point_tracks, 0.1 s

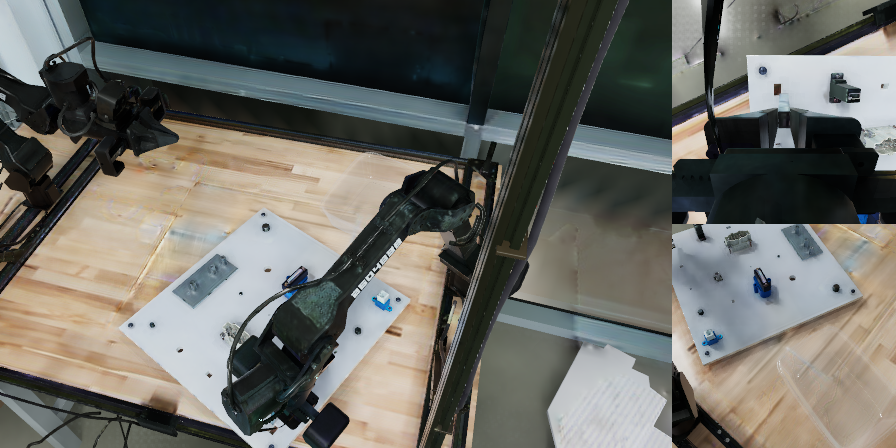R -88 282 829, -24 61 76, -77 -60 23, 10. Camera 905, -1 -66 -76
0: (292.2, 379.7, 0.738)
1: (285.3, 417.5, 0.825)
2: (270.6, 404.1, 0.832)

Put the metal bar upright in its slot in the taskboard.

0: (292.3, 381.9, 0.740)
1: (282.3, 417.7, 0.828)
2: (272.6, 408.7, 0.833)
